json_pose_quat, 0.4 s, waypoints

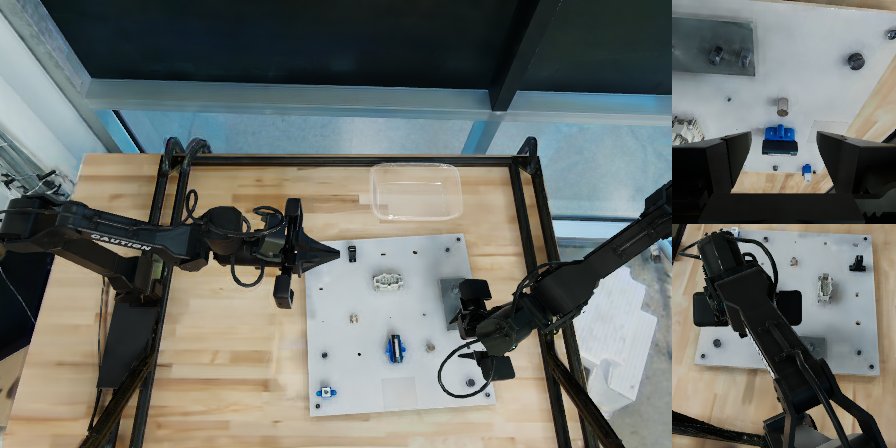R 244 116 120, 48 7 -87, -15 99 -1, 60. Camera 487 312 1042, 0 -43 -90, -100 -1 0
{"arm": {"position": [0.244, 0.116, 0.120], "rotation": [0.251, -0.075, 0.965, 0.017], "gripper": 0.060}}

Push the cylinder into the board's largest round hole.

{"arm": {"position": [0.240, 0.115, 0.127], "rotation": [0.252, -0.074, 0.965, 0.017]}}
